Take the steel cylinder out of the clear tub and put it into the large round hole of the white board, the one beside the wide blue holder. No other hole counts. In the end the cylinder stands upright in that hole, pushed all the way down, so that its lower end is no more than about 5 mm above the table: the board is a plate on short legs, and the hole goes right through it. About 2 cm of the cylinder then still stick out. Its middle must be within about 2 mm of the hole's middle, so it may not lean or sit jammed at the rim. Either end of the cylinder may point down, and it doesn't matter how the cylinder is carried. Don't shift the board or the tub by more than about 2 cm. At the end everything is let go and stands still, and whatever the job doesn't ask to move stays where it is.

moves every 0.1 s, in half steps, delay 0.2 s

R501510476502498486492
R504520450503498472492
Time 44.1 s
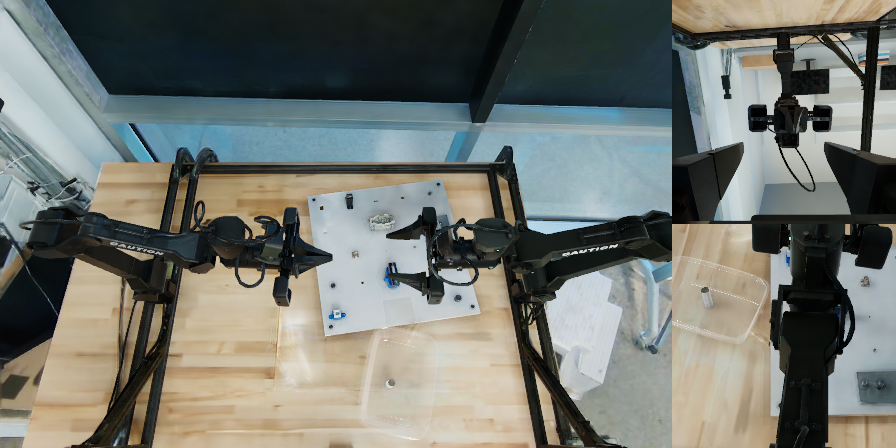C565 R528691322400505500499498400080

R503526436501498470487
R503532434501498474491
R503532436500498478495
R505534436503498476491
R505534436503498476491
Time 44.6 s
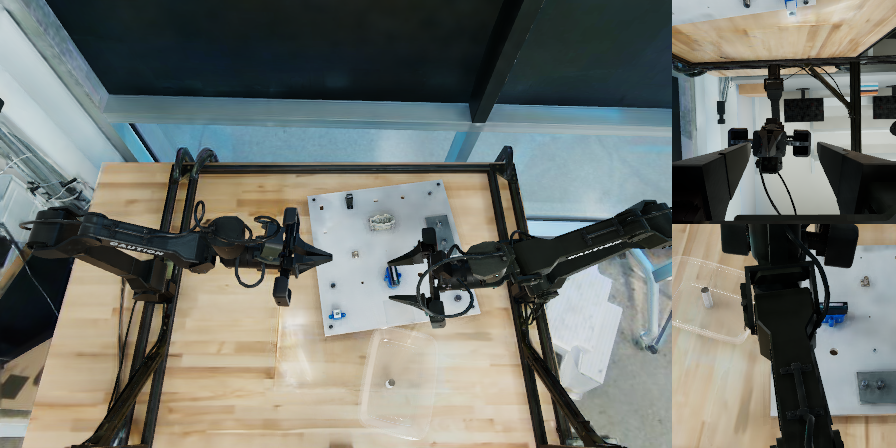C565 R530697309403525499501500400065

R503532436501498476494
R503536438501498476491
R503538438501498476492
R505540440502498478495
R505542440502498478491
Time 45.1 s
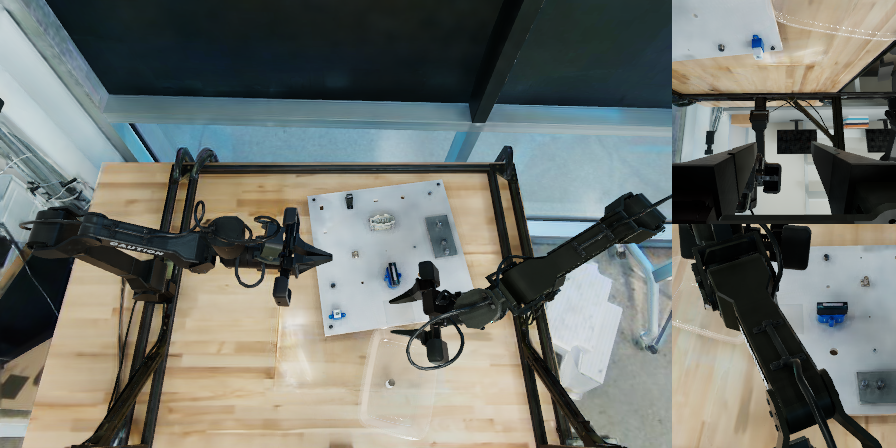C565 R531705293411545497503501400052

R504548442503498476491
R504546444501498476494
R504552446501498476500
R506556450503498476500
R503554452502498478500
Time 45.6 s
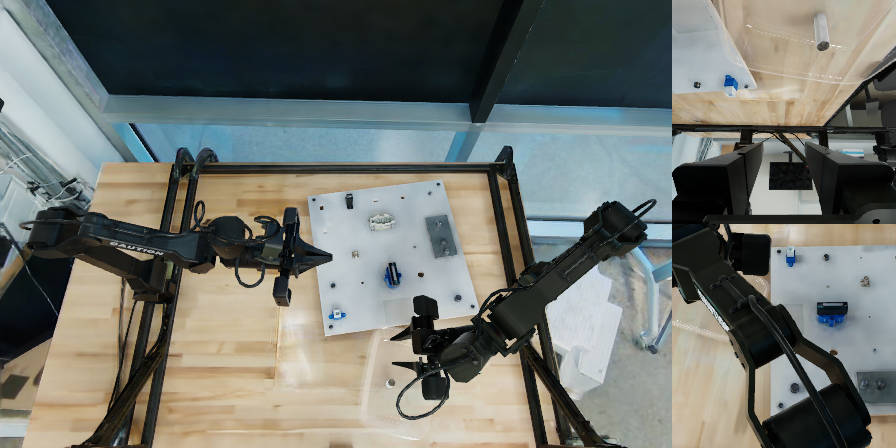C565 R532716279421562497505502400041

R504556462500498478500
R503554474500498480500
R502546482502500484500
R502534484501500488500
R502528486501500490500
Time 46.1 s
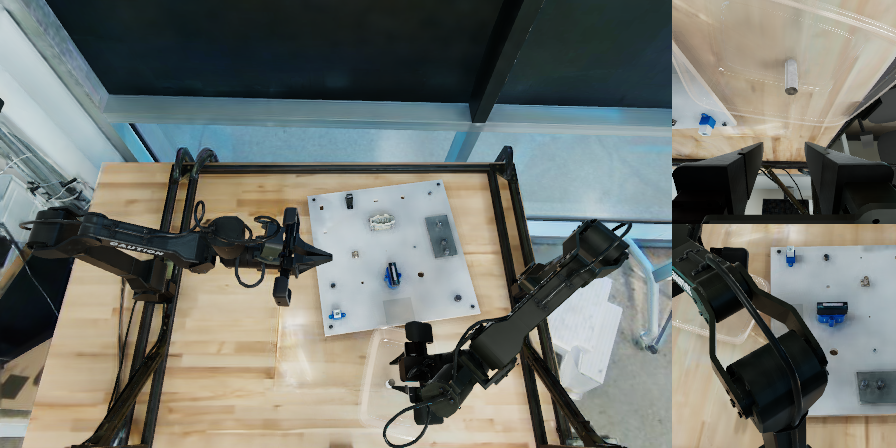C565 R534729270434575497507502400041

R501518490499498494500
R500516496499498492500
R502516496501498488500
R500516498501500488500
R500514498501500492500
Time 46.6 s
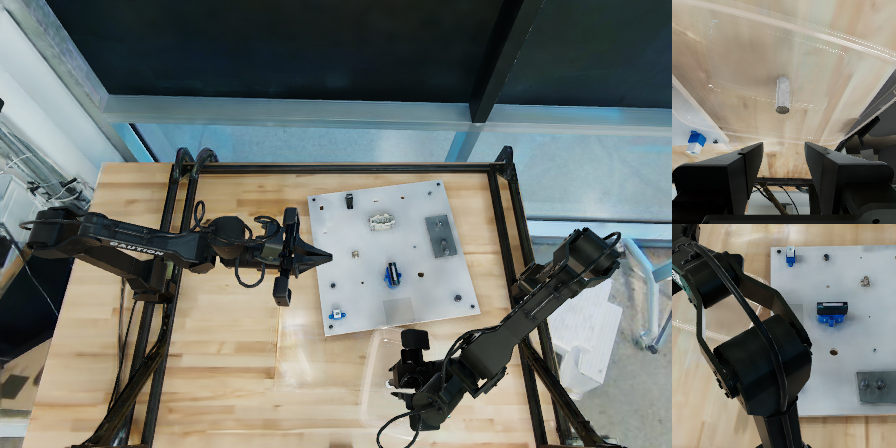C565 R534735268440580497507502400041

R502514498501500492500
R502512498501498492500
R502512498501498490500
R500508498501500494500
R500504498
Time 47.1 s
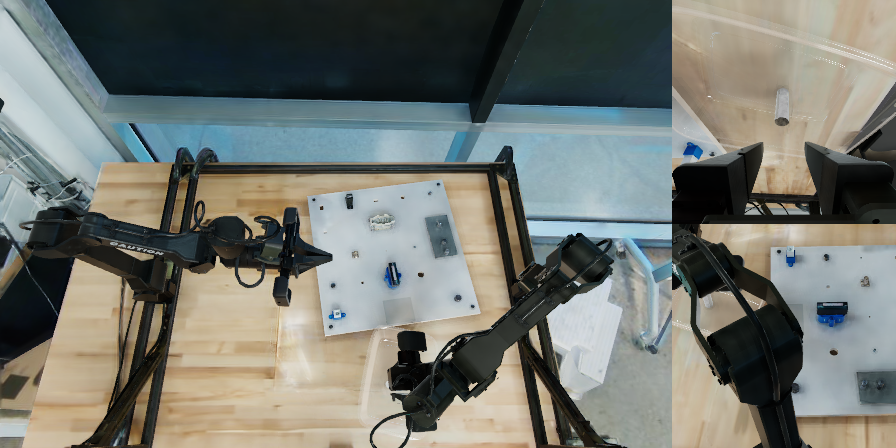C565 R534738268447585497508502400041

R500502500
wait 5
R500512502
R502526504
R502530504
R500526502
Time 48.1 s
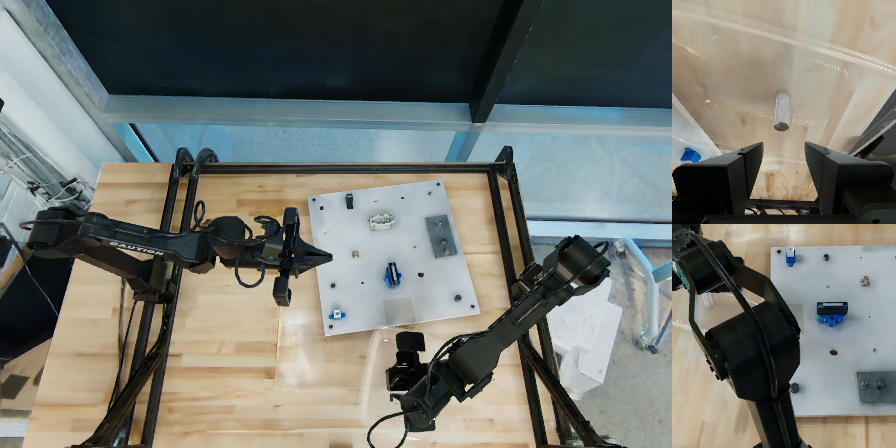C565 R534740268449586498508502400041

R500522500
R500518500
R502510500
R502508502
R500510500
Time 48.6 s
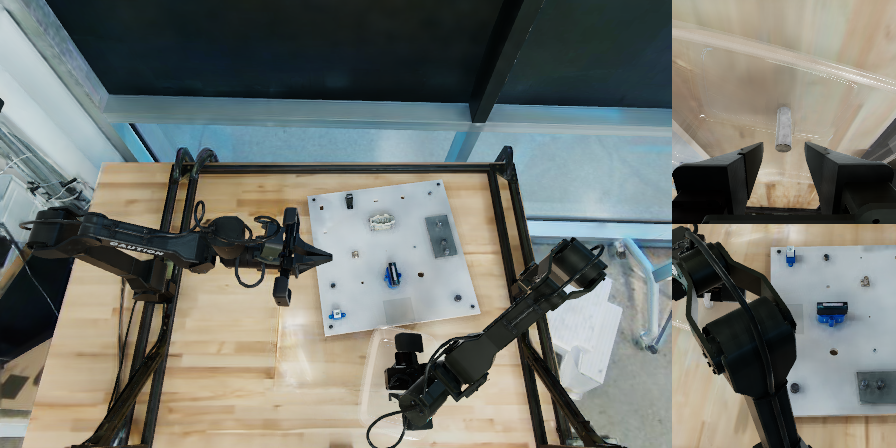C565 R535746268449586498508502400041

R500512500
R500512500
R500508500
R500504500
R500504500
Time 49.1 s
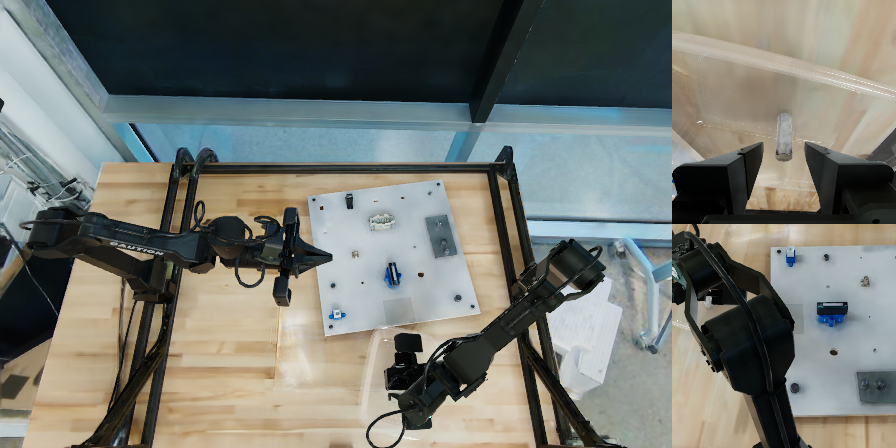C565 R535748268449586498508502400041

R500502500500500500460
R500502500500500500460
R500500500500500500473
R502500500500500500486
R502500500500500500486
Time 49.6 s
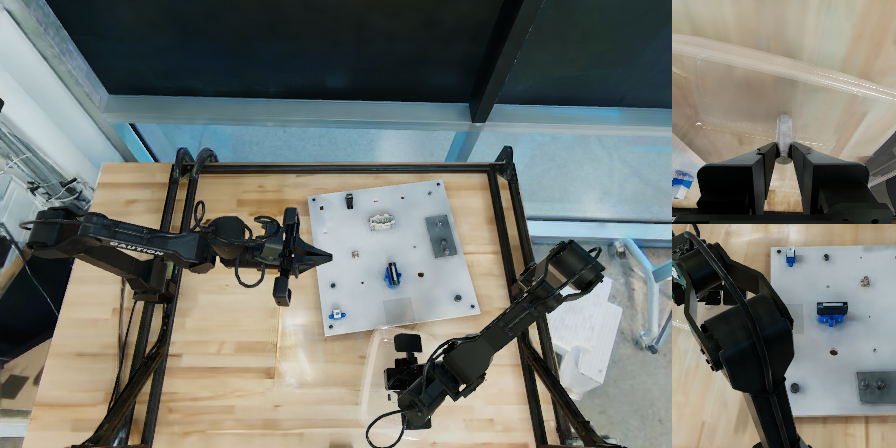C565 R534748268449586498508502400016

R502502500500498498486
hold
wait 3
R500474500
R500448498
R505416507500502504490
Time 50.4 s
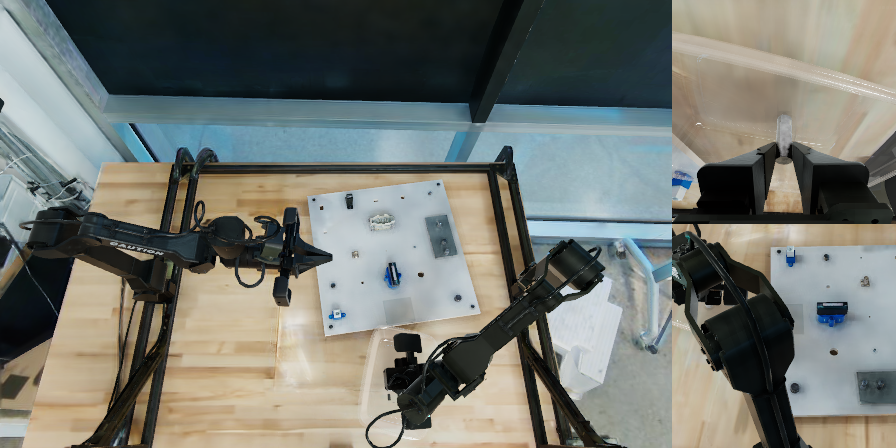C565 R535748269449586497508502400016

R508398517497504508490
R516422540497504508490
R518454556497504508490
R521474563499504508490
R523484563499502508490
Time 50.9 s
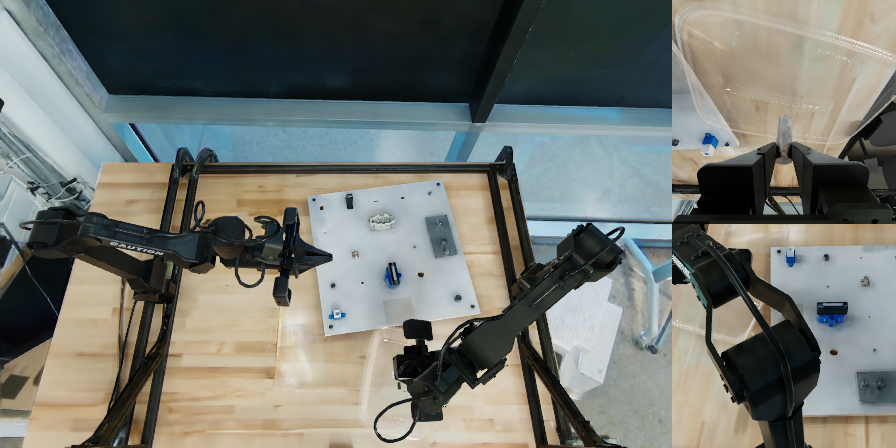C565 R537730274446584498506501400016

R525492565497502508490
R524500571497502508490
R515500542
R515500542499502506490
R520498555499502508490
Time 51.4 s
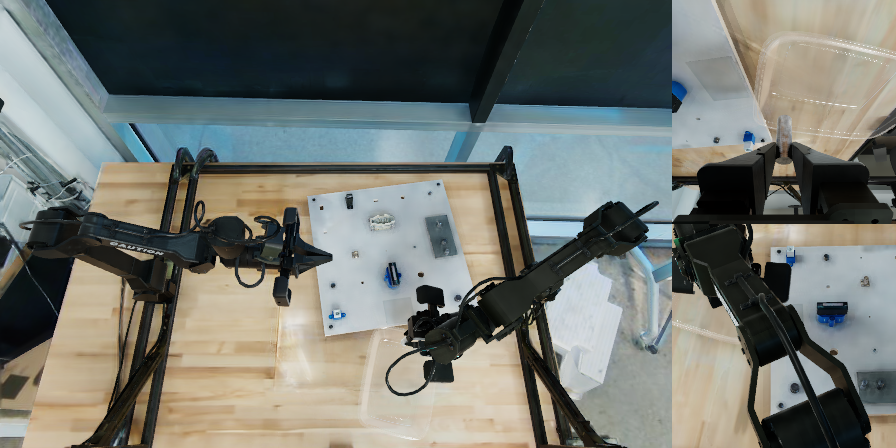C565 R542727289441581497505500400016

R524502571497504508490
R515500542
R516498540498502504490
R520498555499502506490
R524500571499504508490
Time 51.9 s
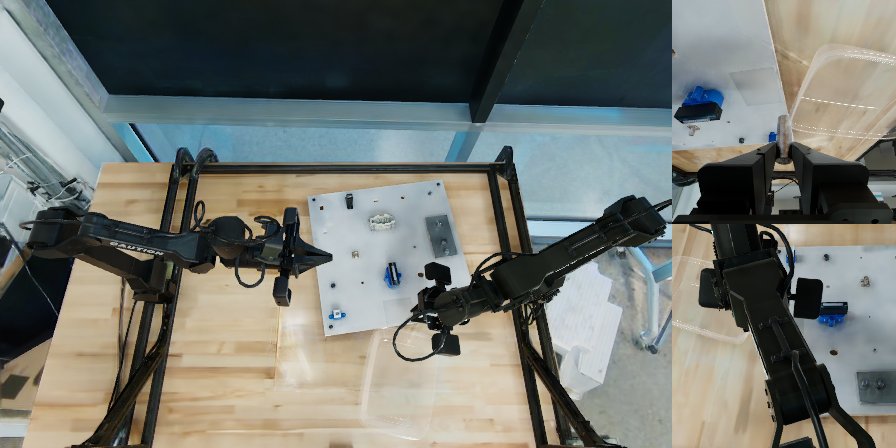C565 R547727302437578497503499400016

R513500542499502506490
R515500542497502506490
R520500555497502508490
R524500569497502508490
R516498540
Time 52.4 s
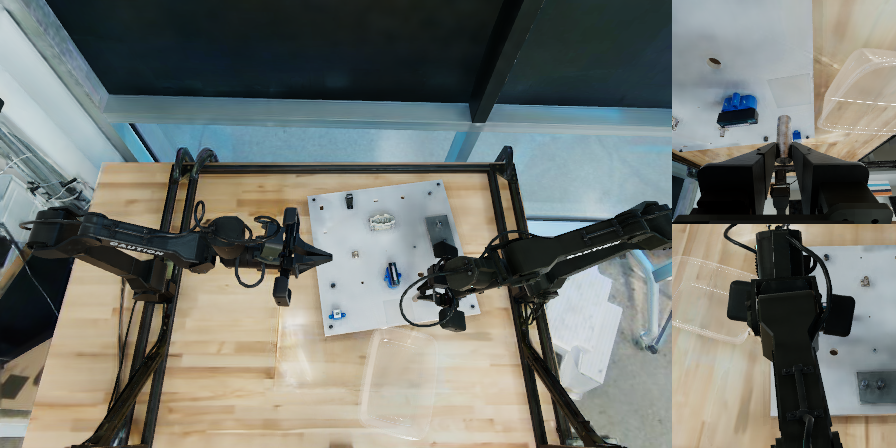C565 R552727315433574498500497400016

R512508536500502504490
R514518540499502506490
R515520544
R513514532
R509510525500500504490
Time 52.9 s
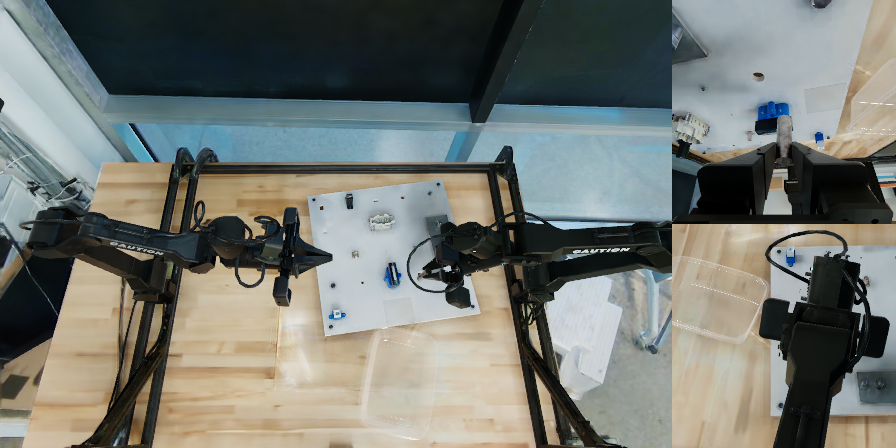C565 R556730327430571498499496400016

R504506517
R503508512
R503510508
R501512506
R502510504
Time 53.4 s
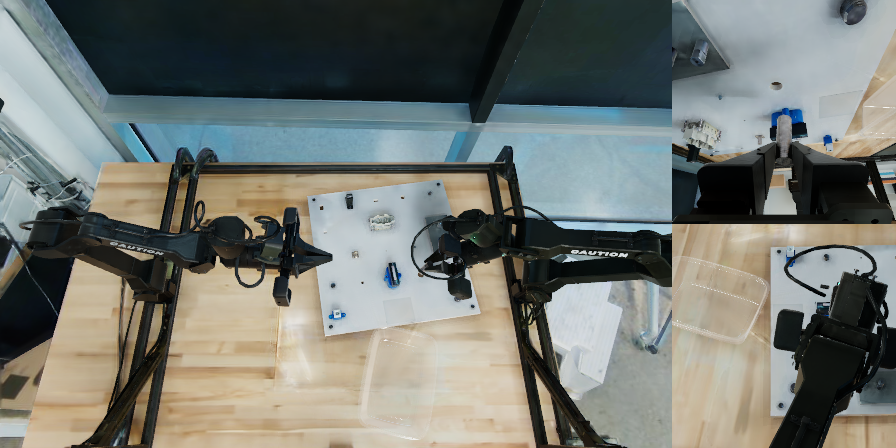C565 R558733332429570498498495400016

R501512506
R501510506
R501510506
R502508504
R500504502
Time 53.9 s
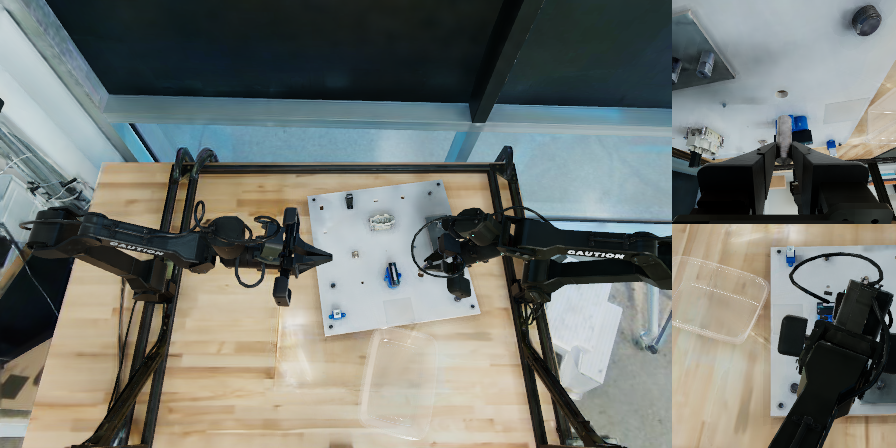C565 R558735333429570498499495400016

hold
hold
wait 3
R498504500
R496508498
R496508498
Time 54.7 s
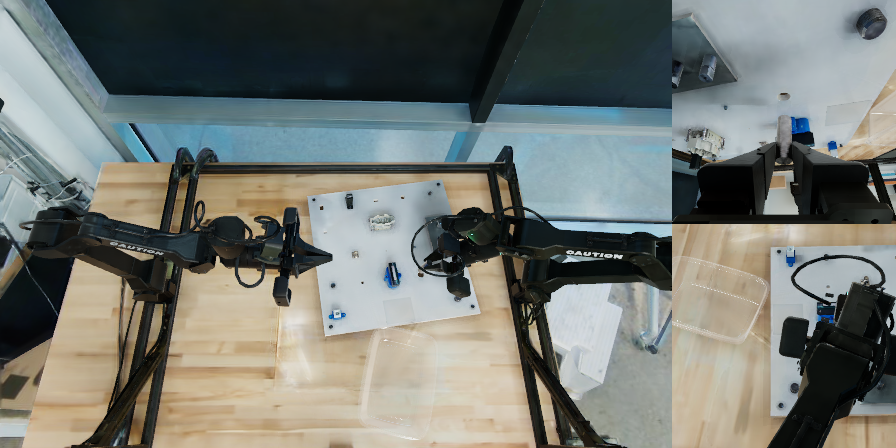C565 R558736333429570498499495400016

R498510498
R496510498
R498510498
R498512500
R498510500
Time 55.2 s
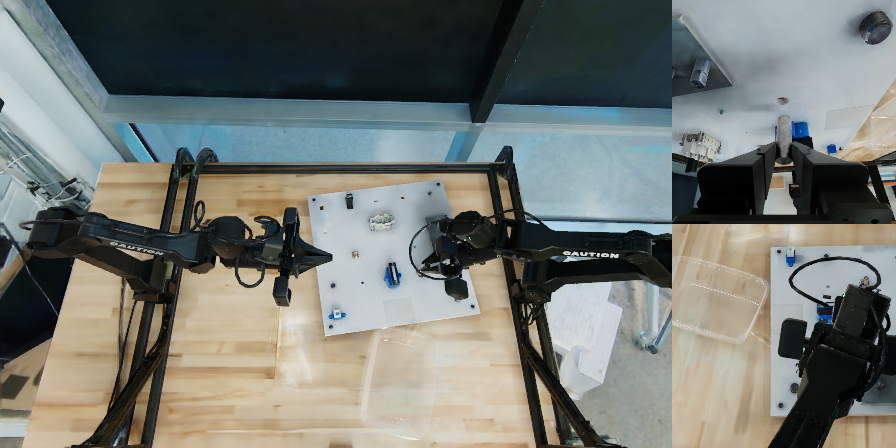C565 R557738333428570497499496400016

R500510500
R502510500
R504510502
R504508500
R506508501
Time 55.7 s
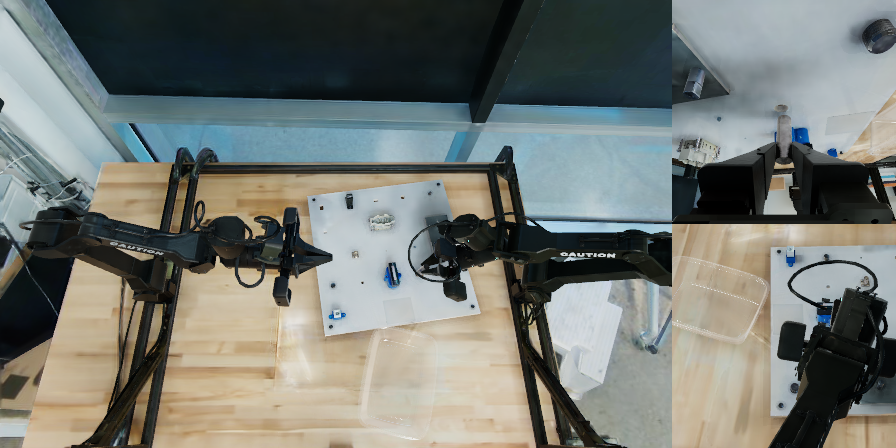C565 R557741333429570498499495400016

R506508503
R506508503
R506508501
R504506500
R504508500
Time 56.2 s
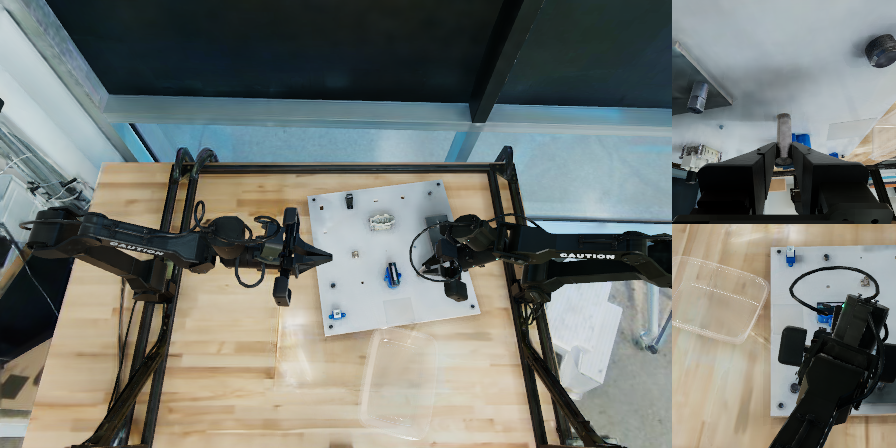C565 R559743333429570498499495400016

R500500500
hold
hold
hold
hold
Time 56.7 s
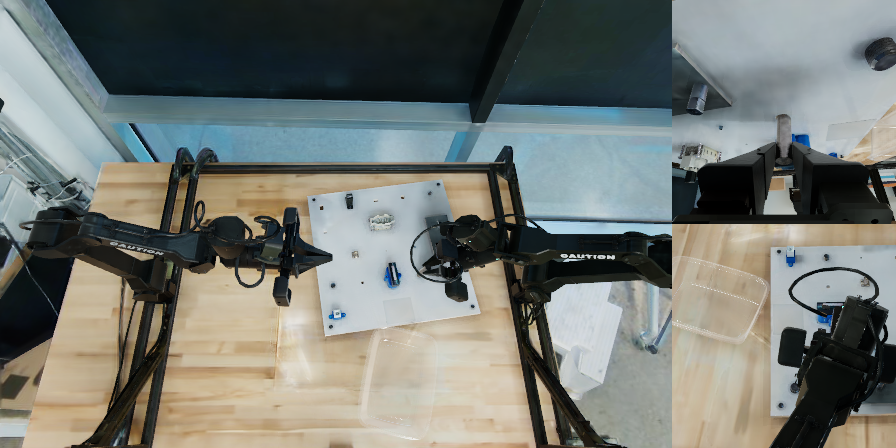C565 R559743333428570497499495400016

R502502502
R504502500
R506502501
R506502501
R506502501
R504500500
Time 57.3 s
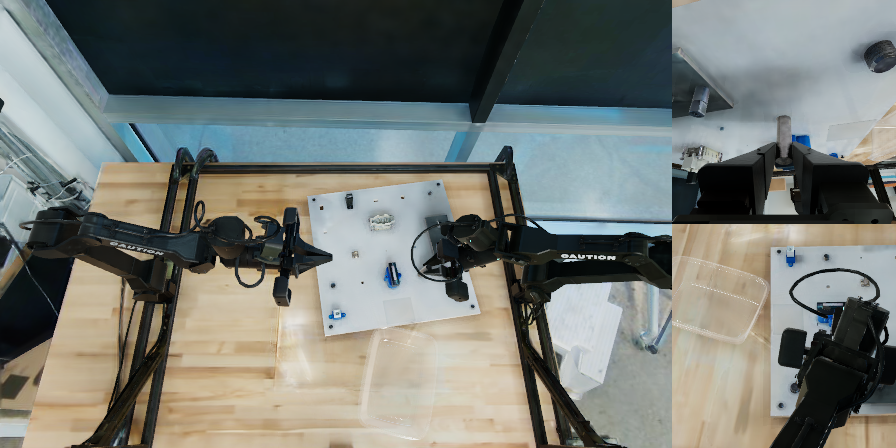C565 R559743333429570498498495400016

R504500500
R500500500
R500500500
hold
hold
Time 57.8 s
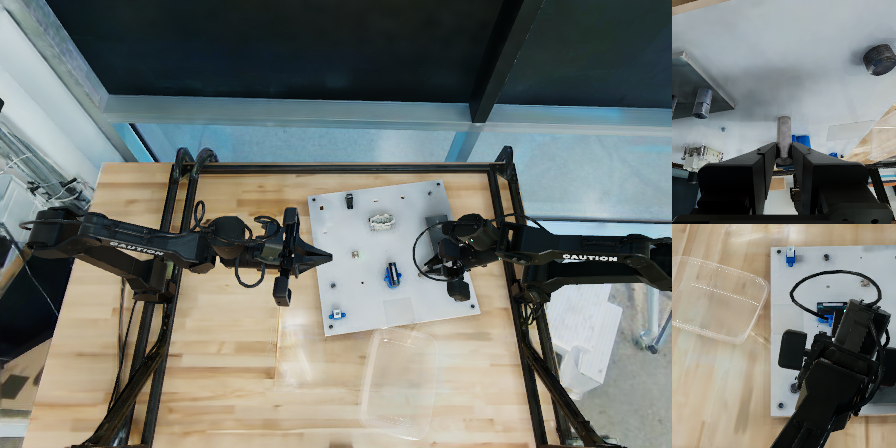C565 R560743333428570497499495400016

hold
R502504500
R502504500
R500506498501500488490
R496506498504500478490
R492504499505500472490
R494506497503500470490
R494506497505502470490
R494508499505502470490
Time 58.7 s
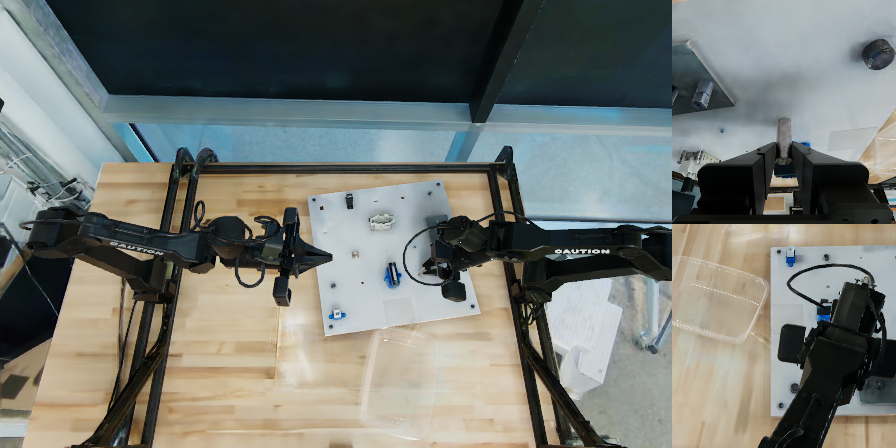C565 R559743333439579499499498400016

R496510500502500482490
R498510500
R500514498
R500512498
R500512500
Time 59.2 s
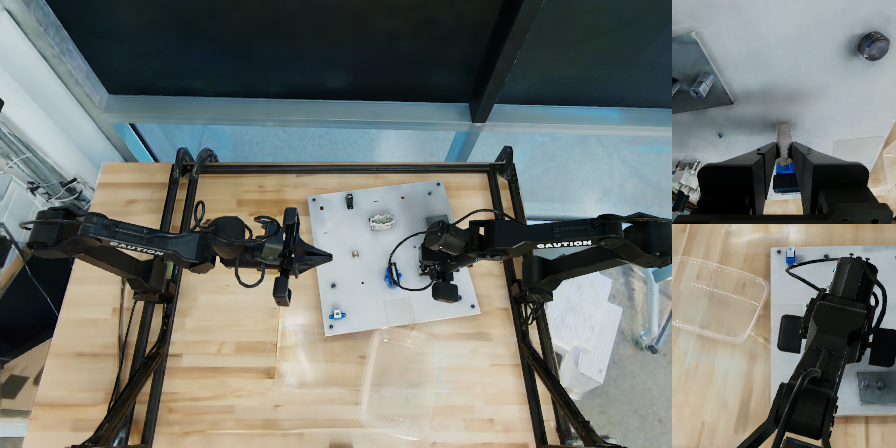C565 R558745333452587501498501400016

R500512500
R498512500
R498512500
R500512500
R500508500
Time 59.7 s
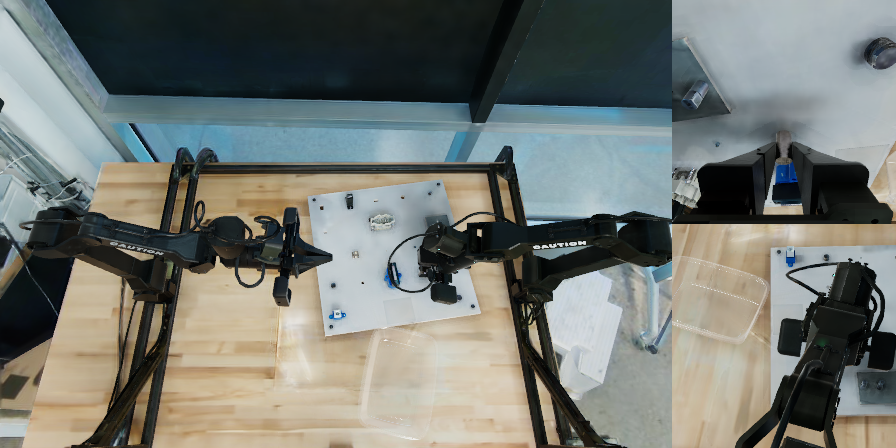C565 R558748333452588501498501400016

R500508500
R498508500
R498510498
R500500500
R500500500
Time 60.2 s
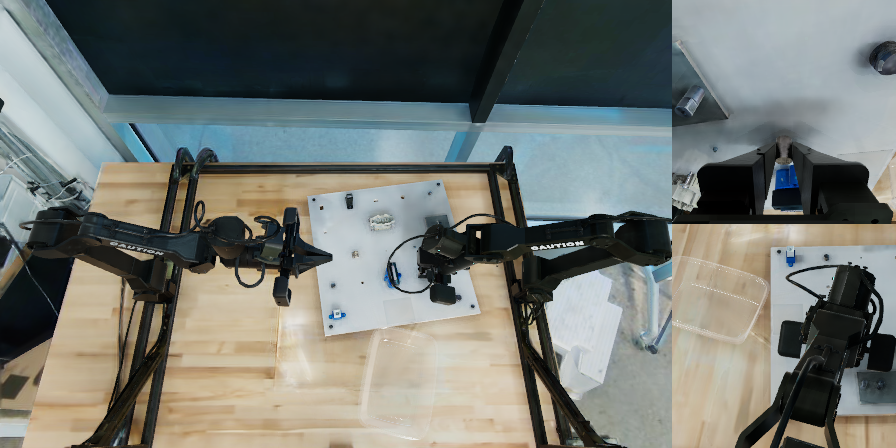C565 R558750333451587502498501400016

hold
hold
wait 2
R500504498500500500526
R502502498500500500526
R502504500500500500521
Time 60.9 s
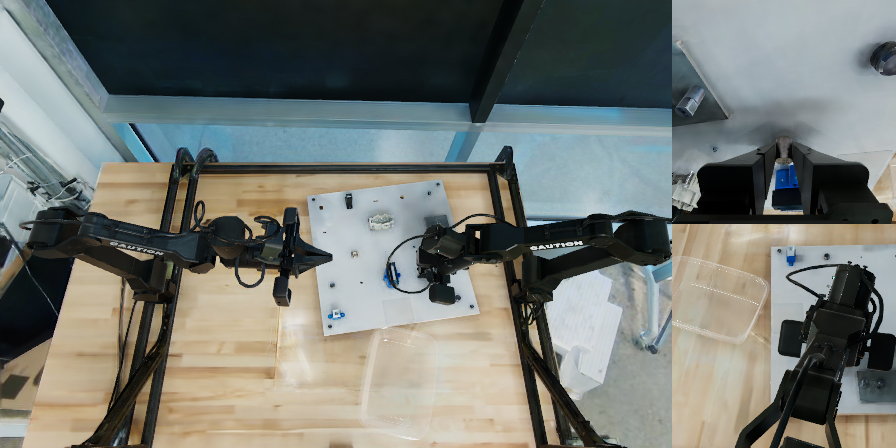C565 R557750333451587502498501400017

R500502498500500500504
hold
hold
hold
R510484499
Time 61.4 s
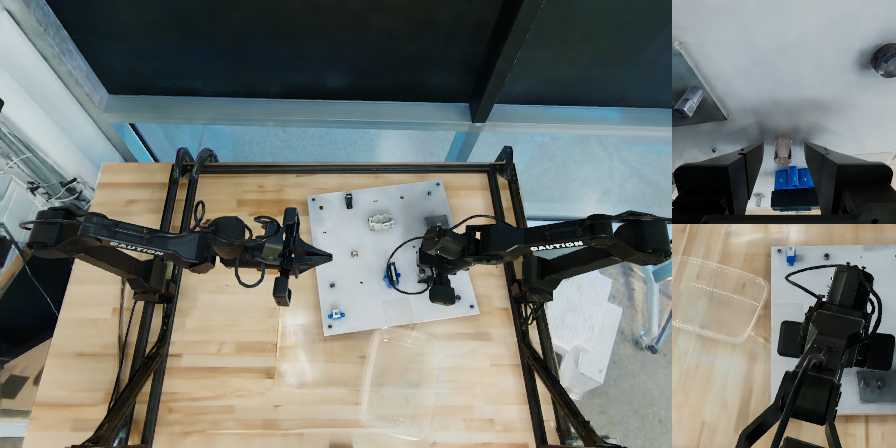C565 R557750333451587502499501400040

R514468500
R520442498
R524426499
R527432497
R520442498
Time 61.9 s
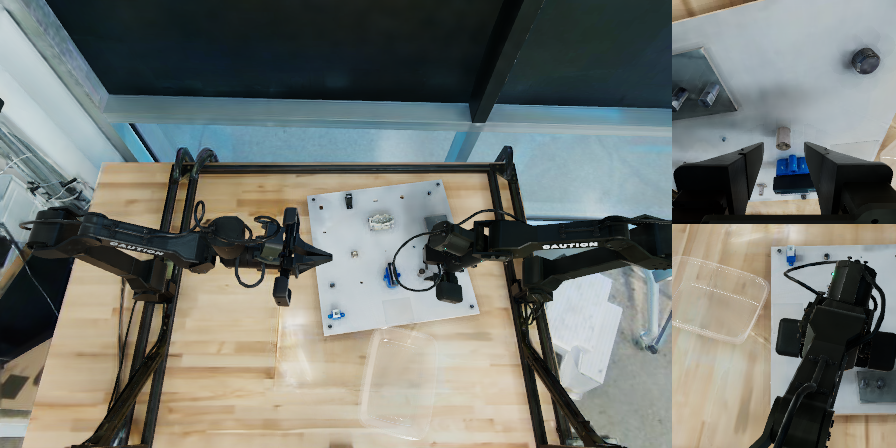C565 R561742333452588502498501400040

R510466499
R502486500
hold
hold
hold
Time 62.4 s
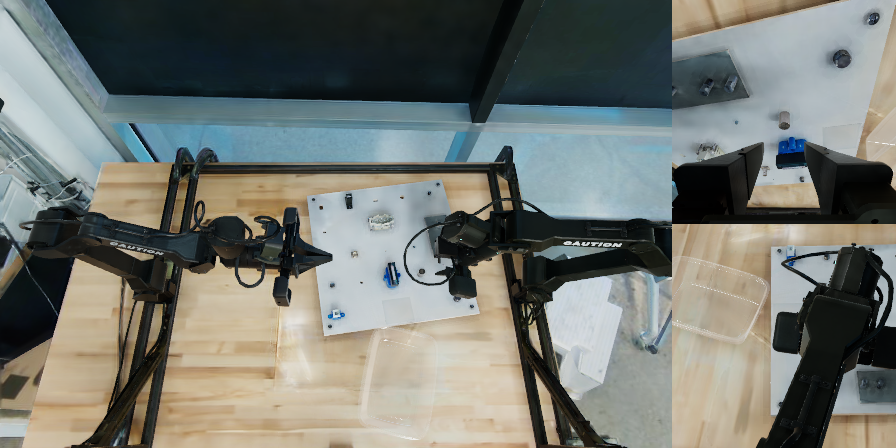C565 R565733332452588502498501400040

hold
hold
hold
hold
hold
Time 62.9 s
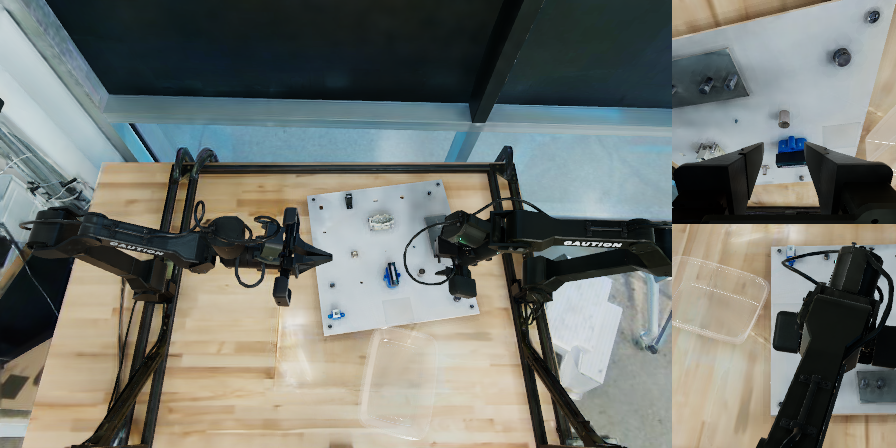C565 R565733332452587502498501400040

hold
hold
hold
hold
hold
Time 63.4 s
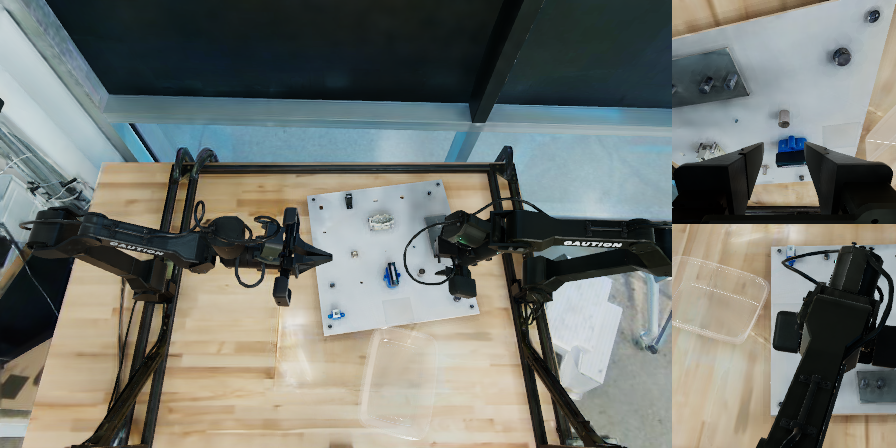C565 R564733332451587502498501400040

done
